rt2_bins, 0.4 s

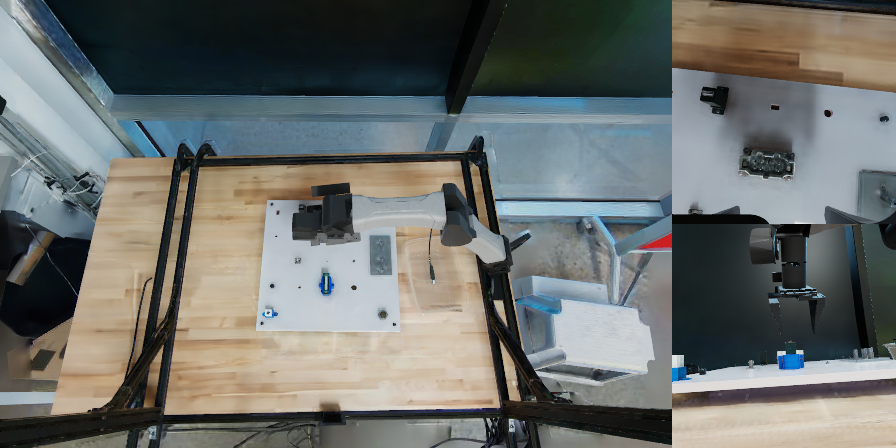R 443 -55 110, 3 -48 -87, -100 -8 2, 74. Camera 439 317 1078, 0 -39 -92, -100 2 -1

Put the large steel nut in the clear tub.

0 104 164 132 149 135 149 39
